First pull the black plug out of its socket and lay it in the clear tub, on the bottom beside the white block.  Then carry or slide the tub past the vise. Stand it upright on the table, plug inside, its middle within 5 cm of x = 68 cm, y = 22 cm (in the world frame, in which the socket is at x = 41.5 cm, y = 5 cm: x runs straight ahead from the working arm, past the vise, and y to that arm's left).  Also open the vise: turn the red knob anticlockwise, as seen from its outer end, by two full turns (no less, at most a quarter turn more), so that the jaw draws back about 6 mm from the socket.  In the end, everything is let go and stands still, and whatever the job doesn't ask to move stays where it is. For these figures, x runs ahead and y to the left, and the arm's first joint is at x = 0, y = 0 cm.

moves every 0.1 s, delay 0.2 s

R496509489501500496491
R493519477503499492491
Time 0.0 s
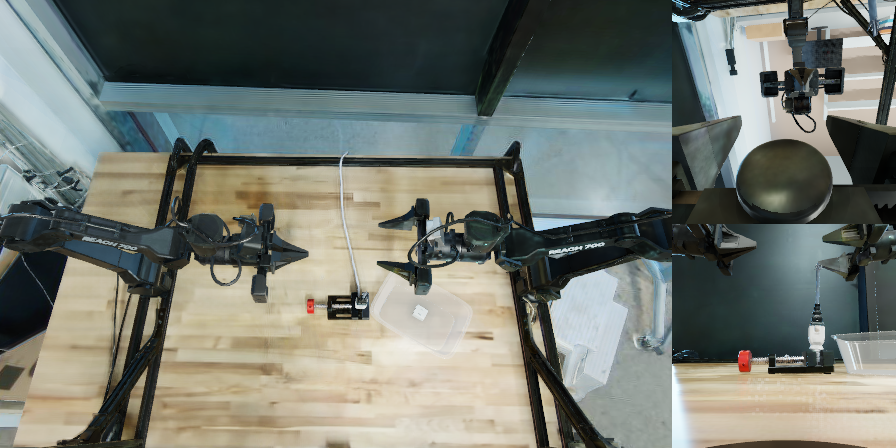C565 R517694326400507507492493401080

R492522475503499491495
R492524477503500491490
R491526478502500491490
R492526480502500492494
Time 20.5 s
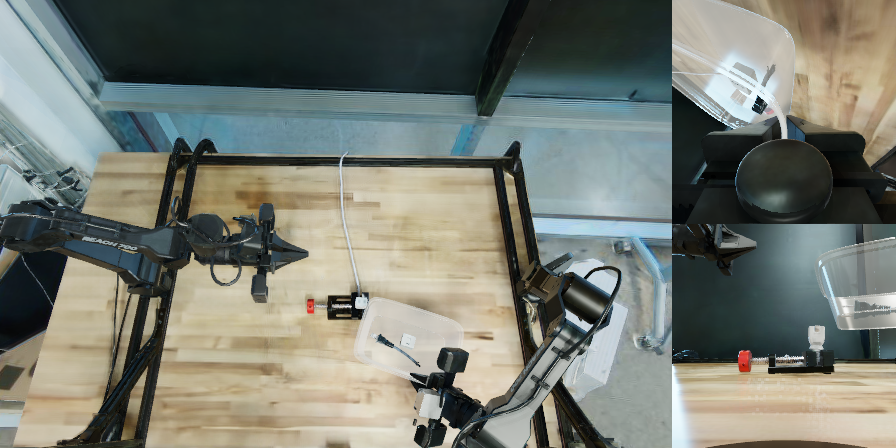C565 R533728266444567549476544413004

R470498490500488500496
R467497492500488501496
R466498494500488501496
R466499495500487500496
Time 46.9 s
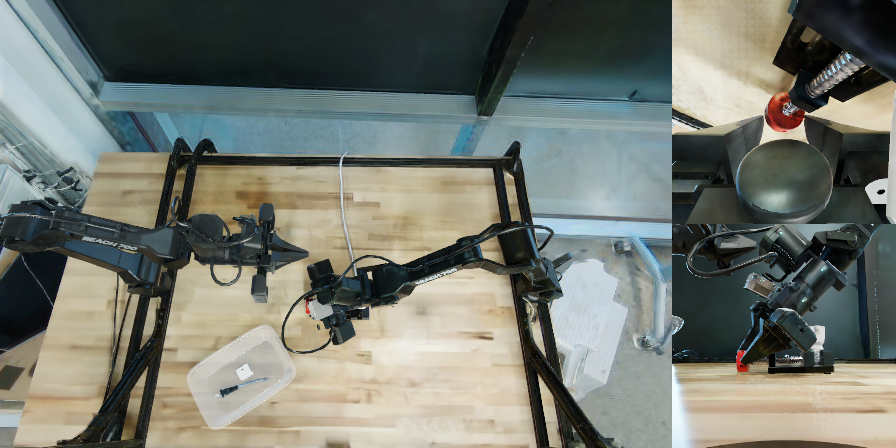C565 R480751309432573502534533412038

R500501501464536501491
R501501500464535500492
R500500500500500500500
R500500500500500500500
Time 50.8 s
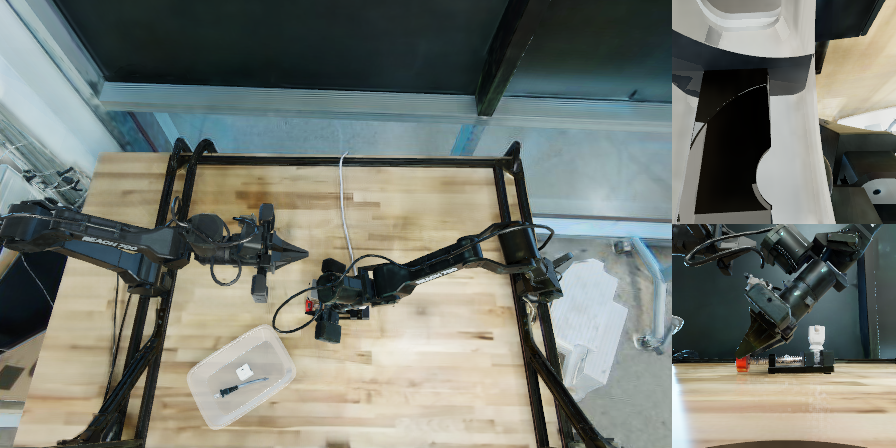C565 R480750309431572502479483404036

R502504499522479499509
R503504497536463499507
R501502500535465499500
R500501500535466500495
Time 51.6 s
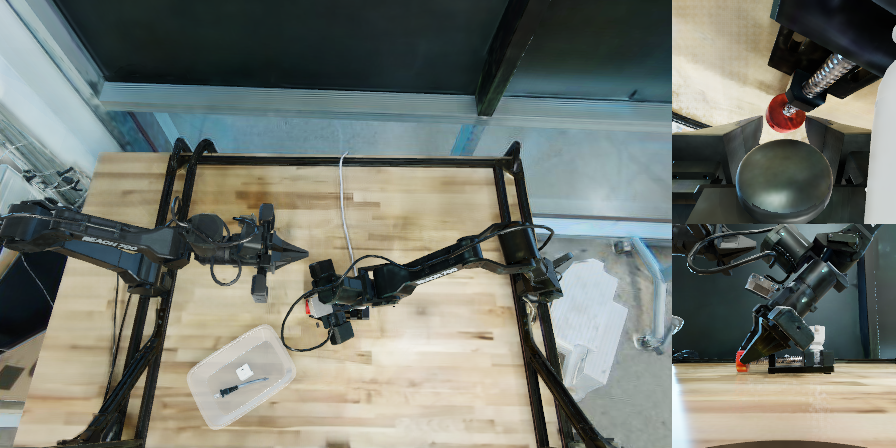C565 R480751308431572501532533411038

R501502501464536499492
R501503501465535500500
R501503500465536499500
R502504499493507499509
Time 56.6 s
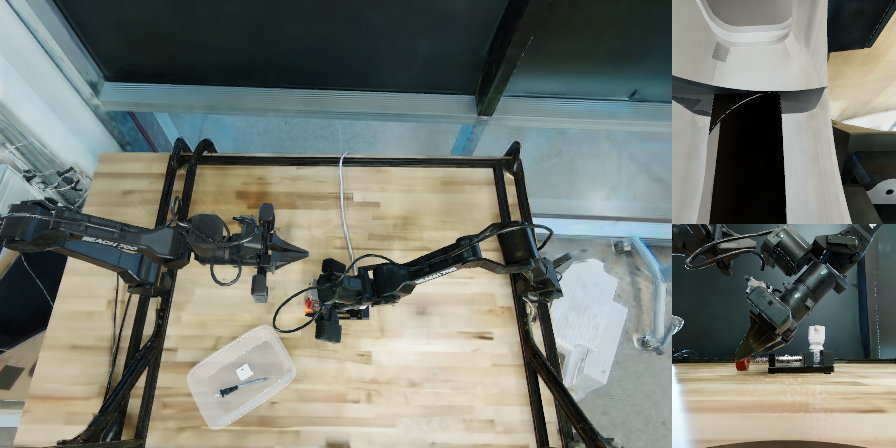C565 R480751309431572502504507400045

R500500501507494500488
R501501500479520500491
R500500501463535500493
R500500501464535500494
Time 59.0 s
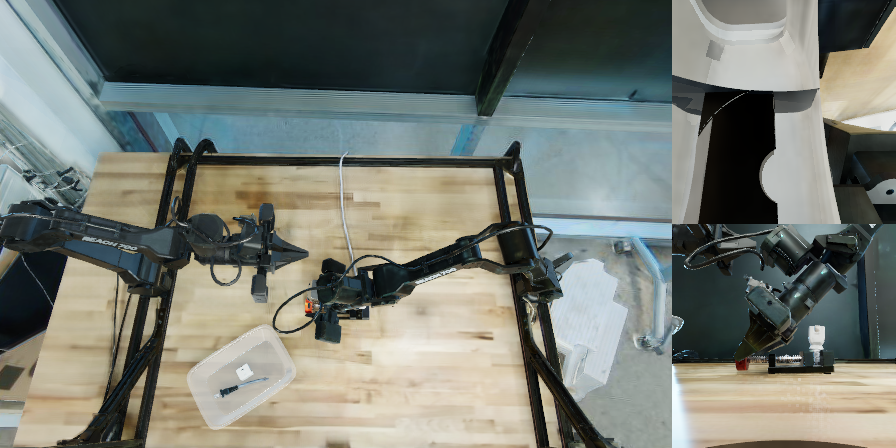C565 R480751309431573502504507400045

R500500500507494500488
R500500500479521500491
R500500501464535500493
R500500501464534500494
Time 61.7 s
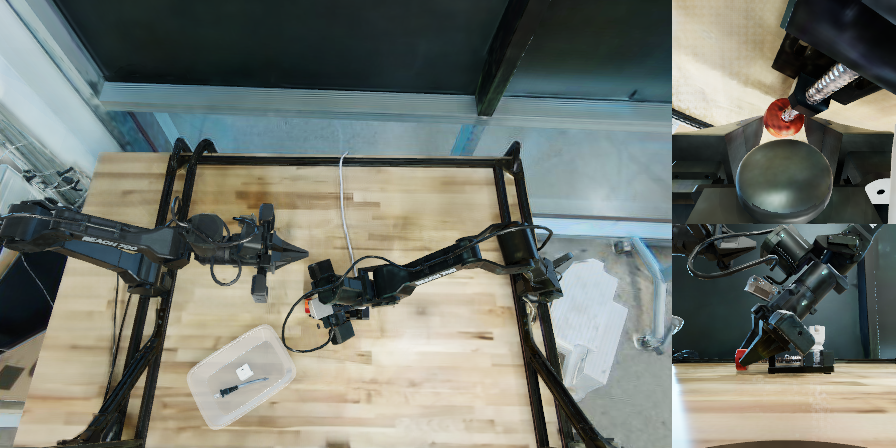C565 R480751309431572502517519403037

R500500500464535500500
R499500501464535500500
R499500501493507500509
R500500500522479500508
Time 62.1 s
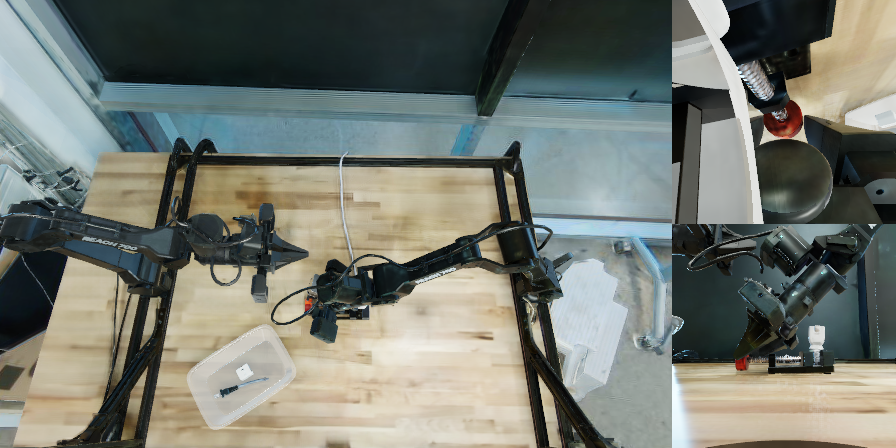C565 R480752309431573502468472409038

R500499500537464500506
R500500500537465500500
R499500500535466500495
R500500500535466500495
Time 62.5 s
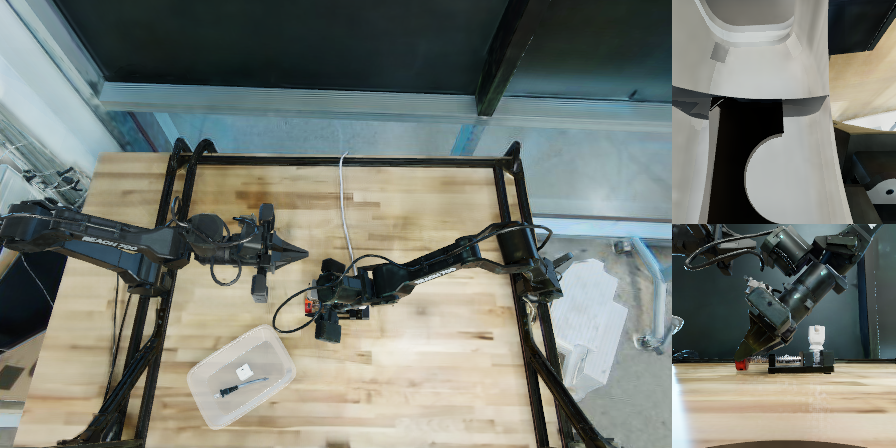C565 R480751309431573502504507400045

R500500500507493500488
R500500500479521500491
R499499500464536501493
R499499500464535501493
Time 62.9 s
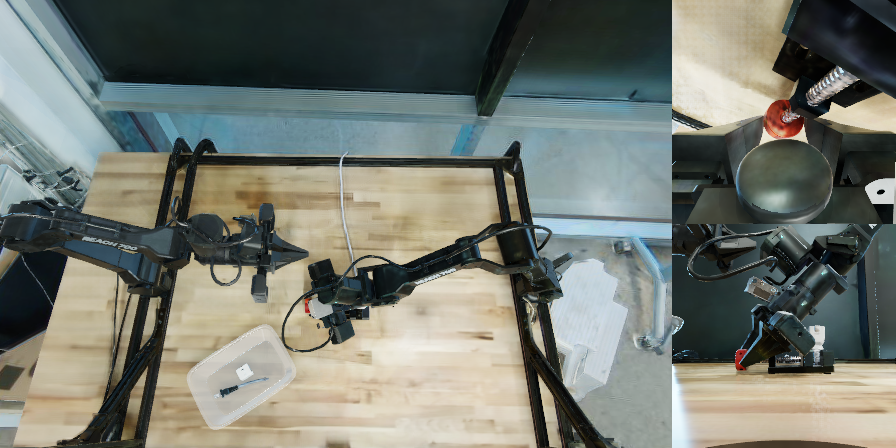C565 R480752309431573502518519403037

R500499500464534500500
R500500501464535500504
R500500501493507500509
R500500500522479500508
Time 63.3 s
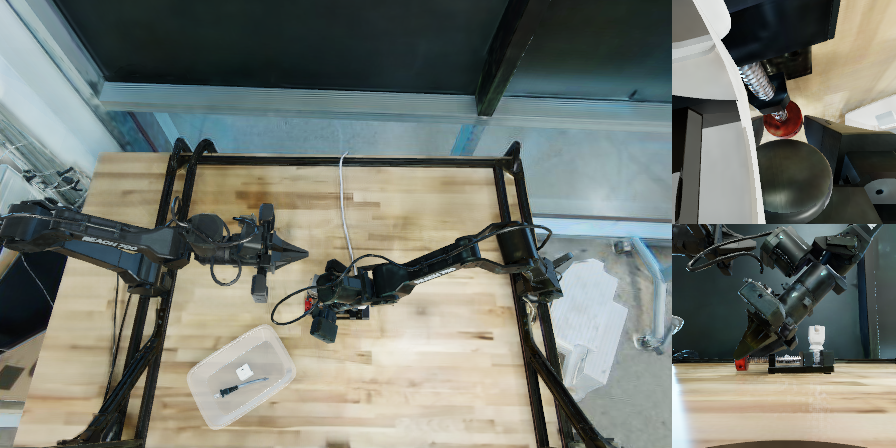C565 R480752309431573502468472409038

R500500500537464500500
R500500500536465500500
R500500500535466500494
R500500500536466500494
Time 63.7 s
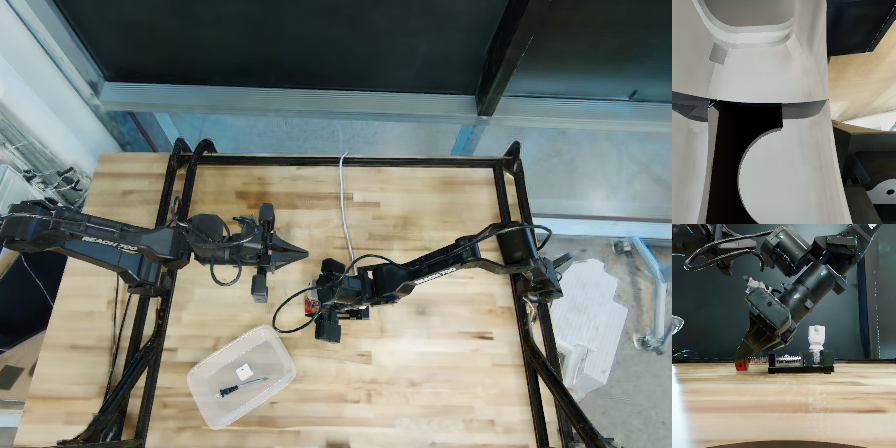C565 R480752309431572502504507400045

R500500501507494500488
R500500501479521500491
R500500500464535500493
R500500500464535500494
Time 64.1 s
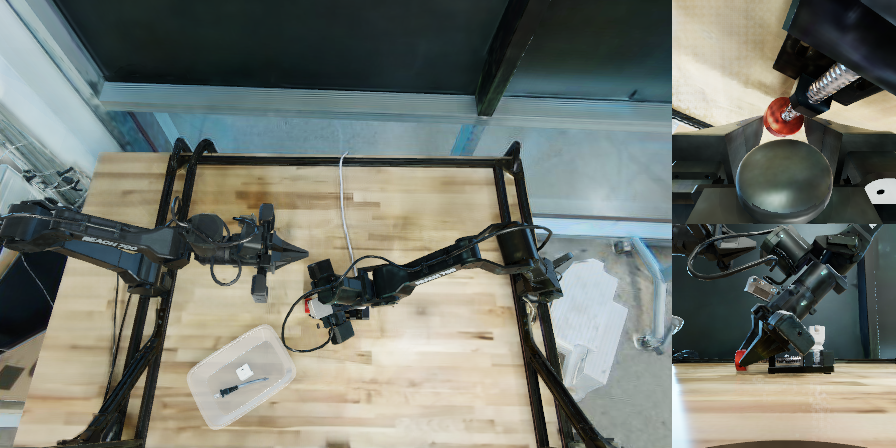C565 R480752309431572502517519403037

R500500500464535500504
R500500500464535500500
R500500501493507500508
R500500500522479500507
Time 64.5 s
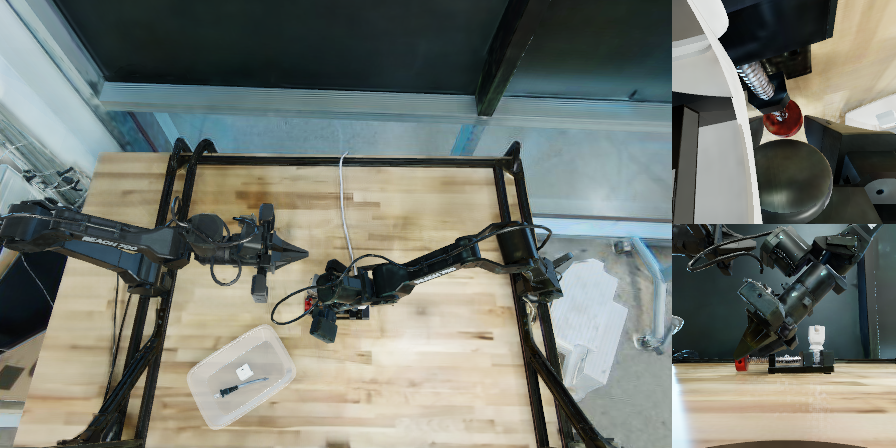C565 R480752309431573502468472410039

R500500499537464500500
R500500500536465500500
R500500501535466500494
R500500500535466500494
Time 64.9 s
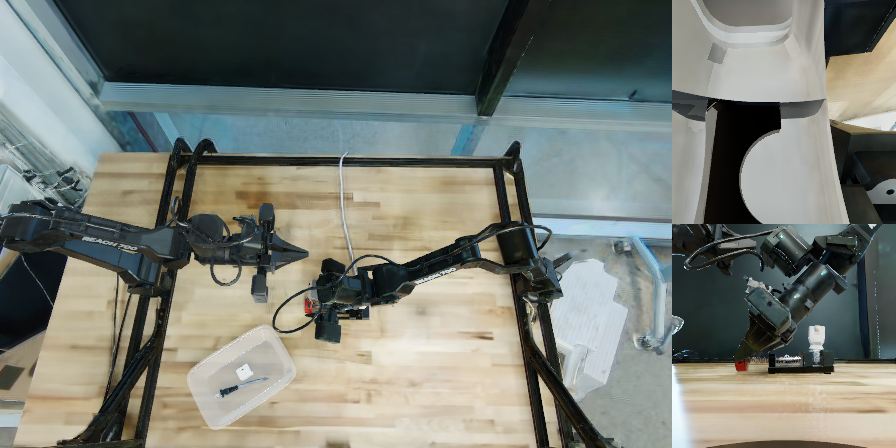C565 R480752309431572502505507400045

R500500500507494500488
R500500500479521500491
R500500500464535500493
R500500500464534500494
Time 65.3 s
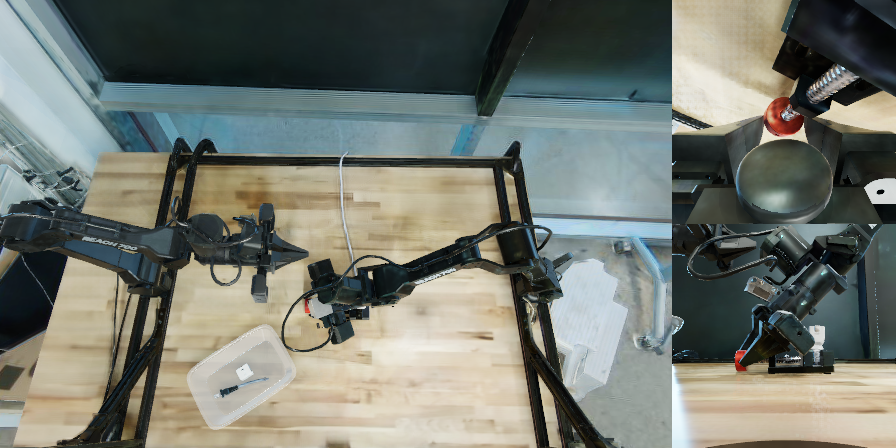C565 R480752309431572502517519403037

R500500500464535500504
R500501500464535500500
R500500500493507500508
R500500500522479500507
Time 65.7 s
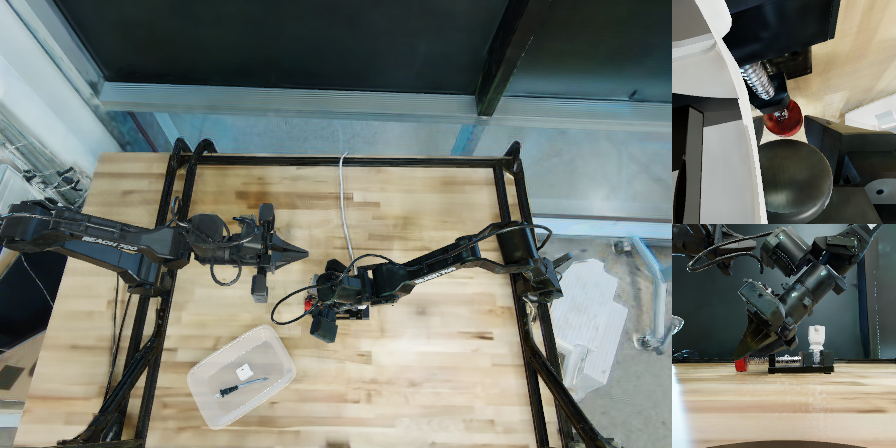C565 R480752309431573502467472410039

R500501500537465500500
R500500500537465500500
R500500500521479500500
R500500500507493500500
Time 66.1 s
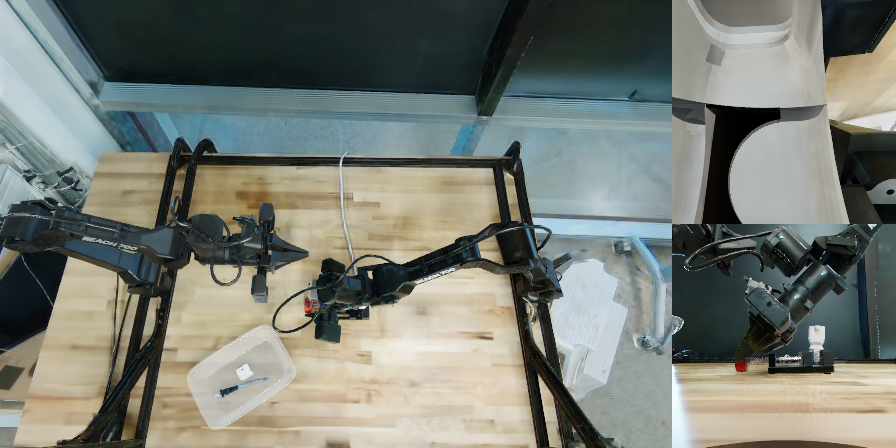C565 R479752310431572502504507400045

hold
hold
hold
hold
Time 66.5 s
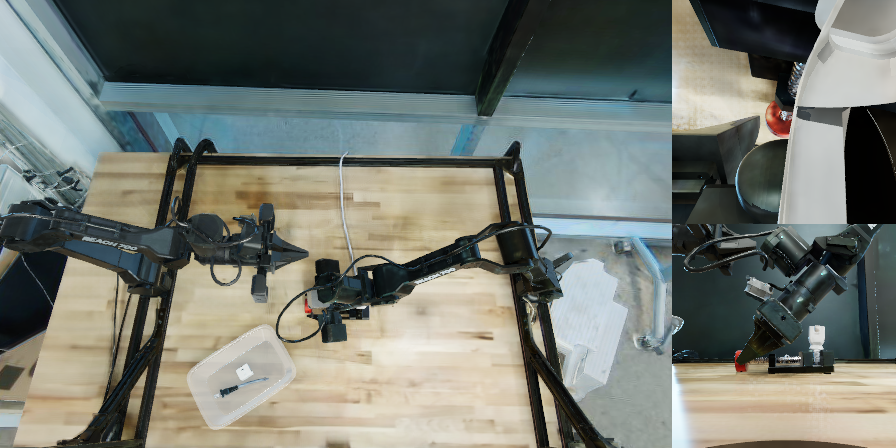C565 R480752310431572502511513401045

R500500500514487500494
R500501500528473499494
R500500500508493500488
R500500500479520500491
R500500500463535500493
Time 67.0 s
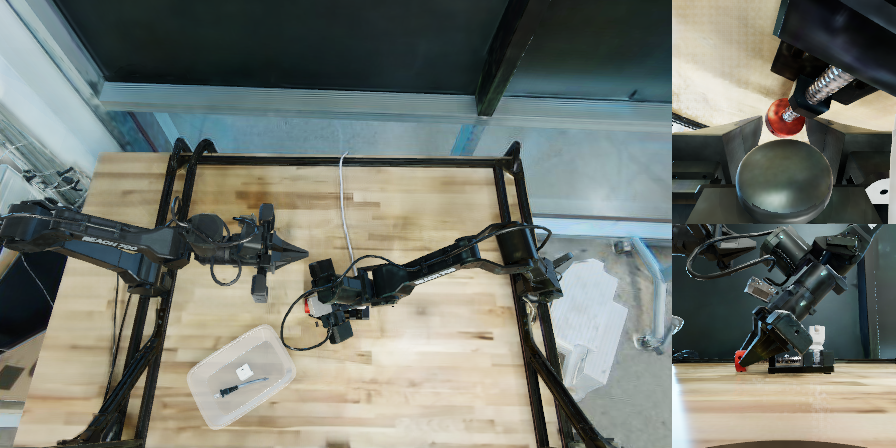C565 R480752309431573502531533411038

R500499500464535500494
R500499500464535500504
R500499500464535500500
R499500501493507500508
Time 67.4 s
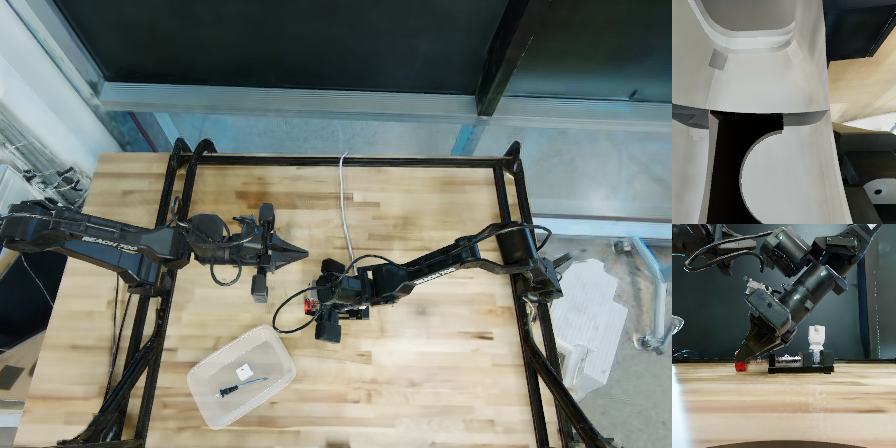C565 R480752309432573502480484403037

R499500500522479500507
R499499500537464501500
R500499500536465500500
R501500499535466500494
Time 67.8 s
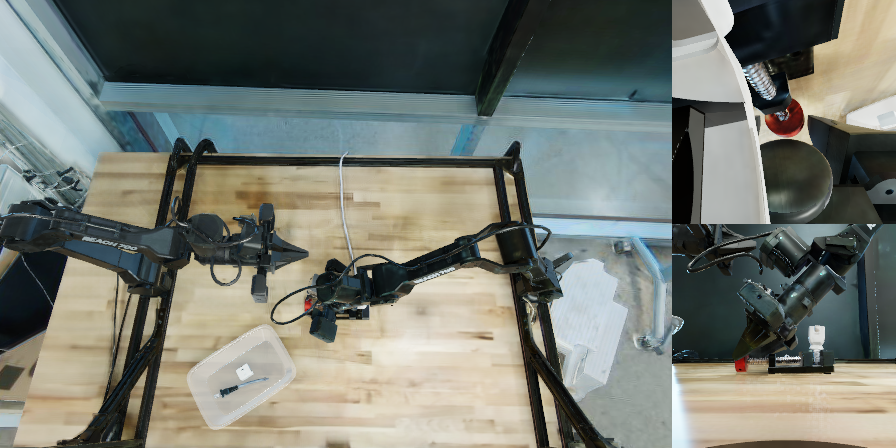C565 R479752309431573502493496400045

R499499500535466500494
R500500500507493500488
R500499499479520500491
R500500500464535500493
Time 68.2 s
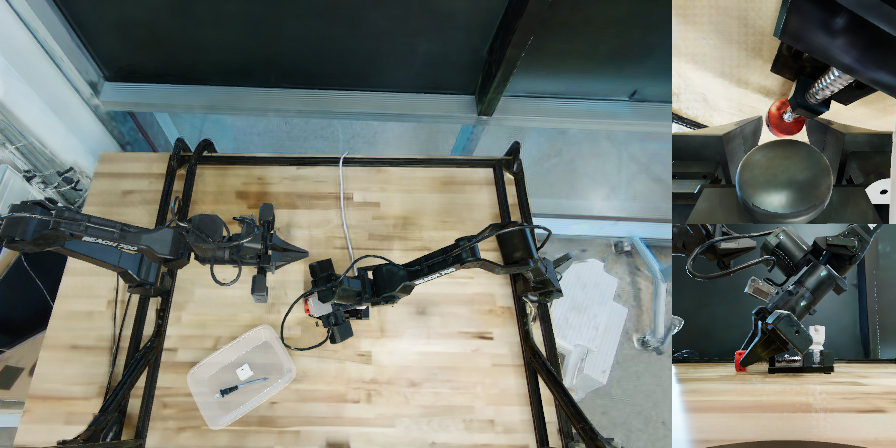C565 R480752309431573502532532411038

R499499500464535500494
R499499500464535501504
R500500500464535500500
R500500500493507500508
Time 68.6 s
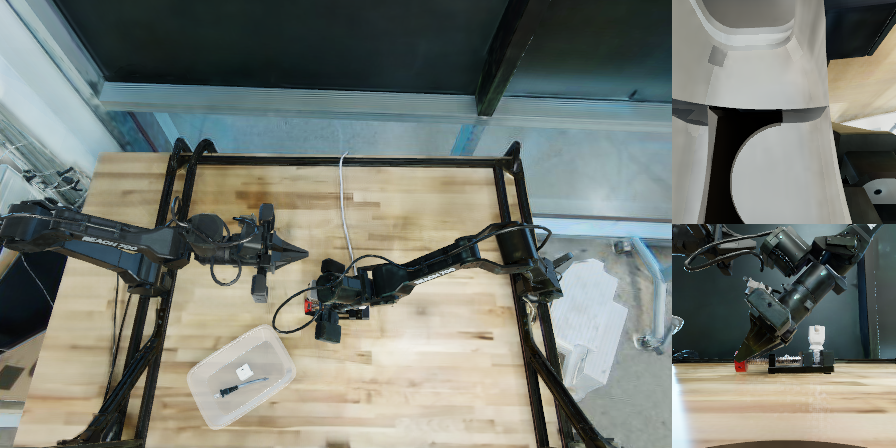C565 R480752309431573502480484403037

R499499500522479500507
R499499500537464500500
R499499499536465500500
R500501500535466500495
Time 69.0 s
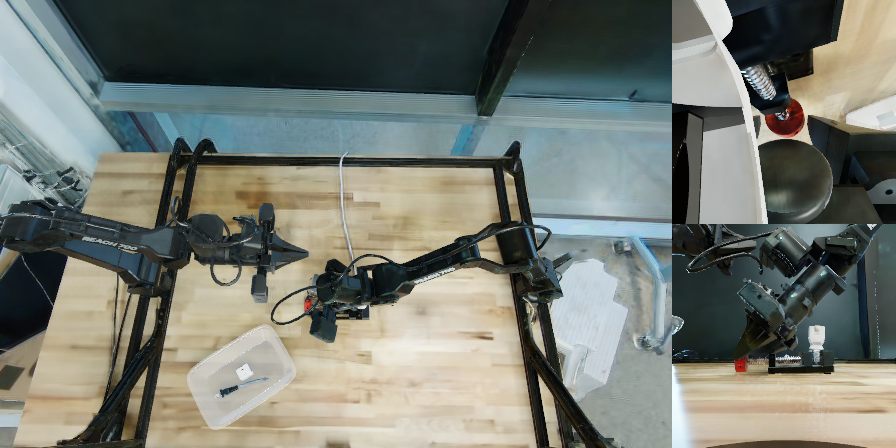C565 R479752309431573502493496400045

R500499500535466500494
R500500500507493500488
R500499500479521500491
R500499500464535500493
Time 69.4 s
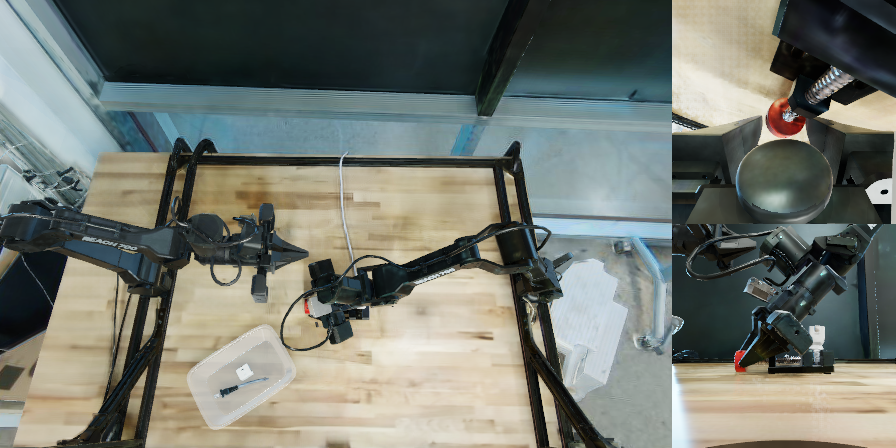C565 R480752309431573502532532411038

R499499500464535501494
R499499501466533501500
R500499500467532500500
R500500500480519500511
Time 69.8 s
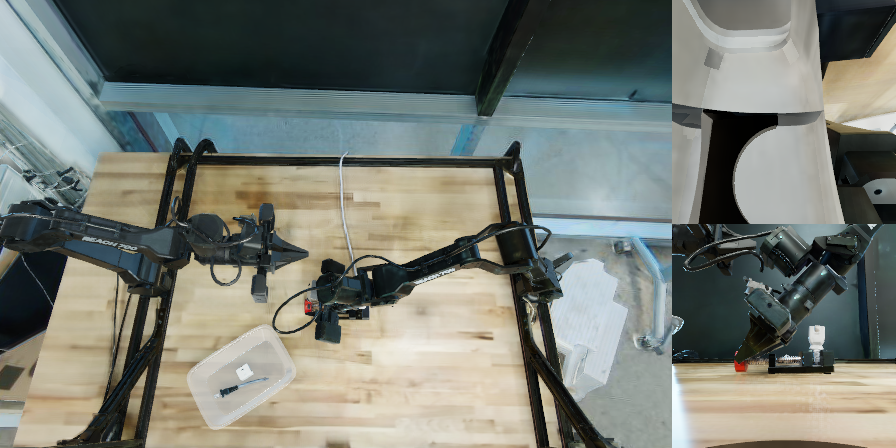C565 R480752309431573502481485403037

R499499501493507501510
R500500500501500500508
hold
hold
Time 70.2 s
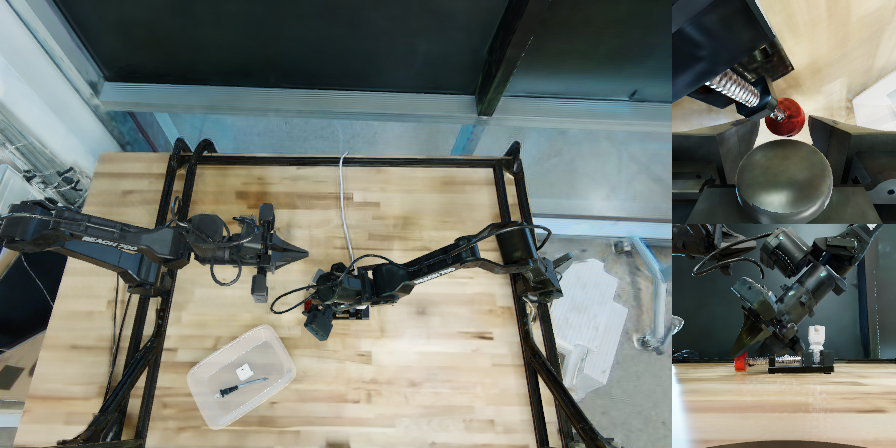C565 R480752310431573502464469412047

hold
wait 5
R506488501503496500500
R513477500506493500500
R519467499510490500506
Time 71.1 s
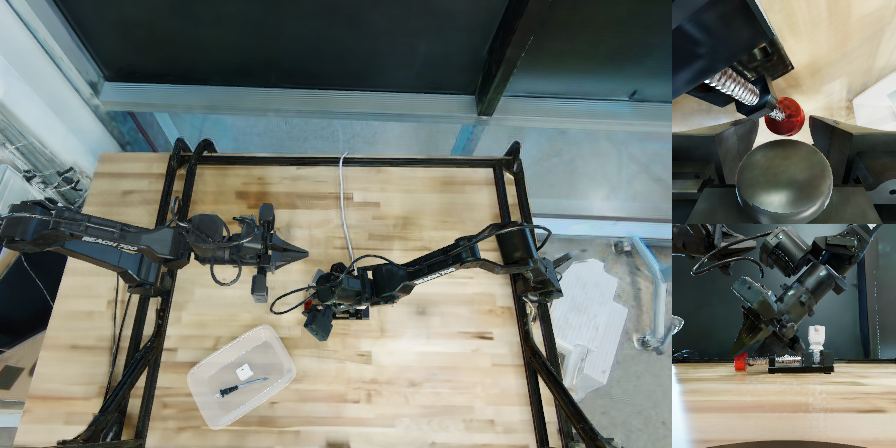C565 R480751309431573503465470411047

R522464499511489500506
R523461499512488500506
R524462500512488500500
R514477500507493500500
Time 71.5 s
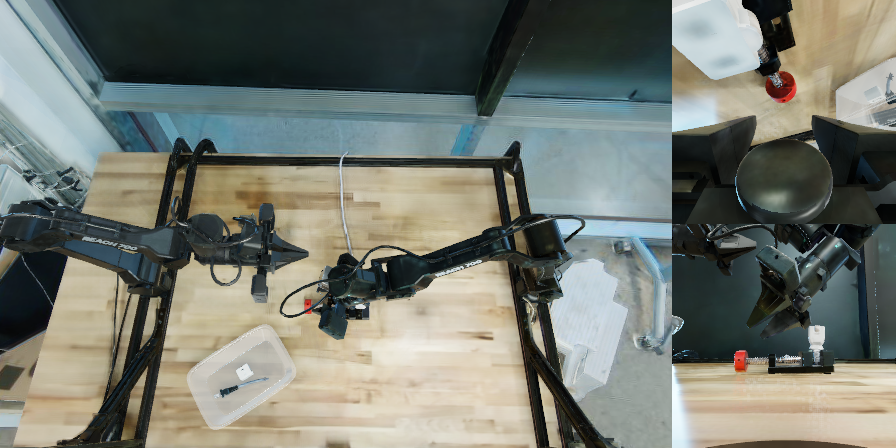C565 R488736309431572502480483404054

R505493499503498500500
hold
hold
hold
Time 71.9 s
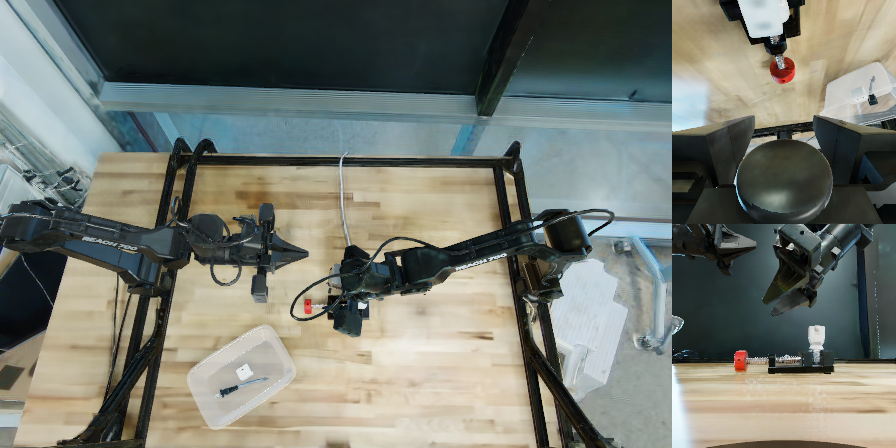C565 R491730309431572503486490402055

hold
hold
hold
hold
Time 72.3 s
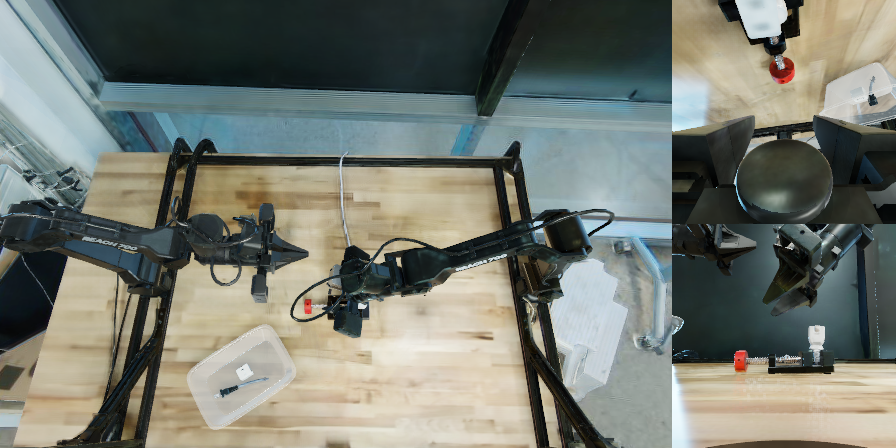C565 R491730309431572503486490402055

hold
hold
hold
hold
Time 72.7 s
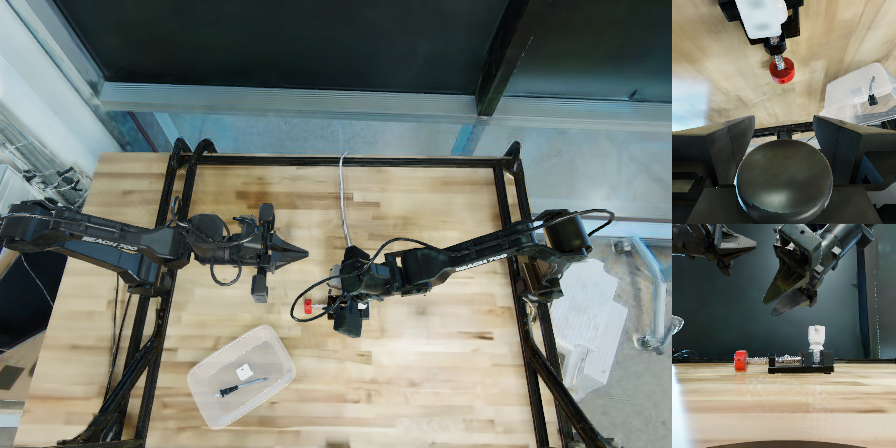C565 R491730309431572503486490402055

hold
hold
hold
hold
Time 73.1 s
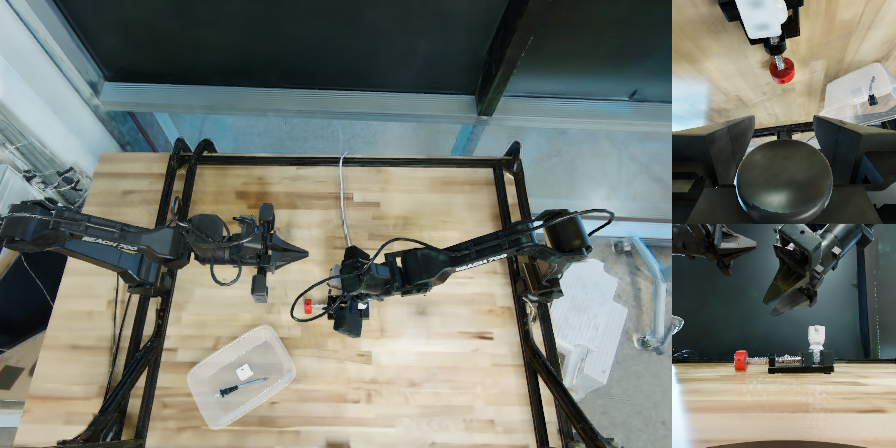C565 R491730309431572503486490402055

done
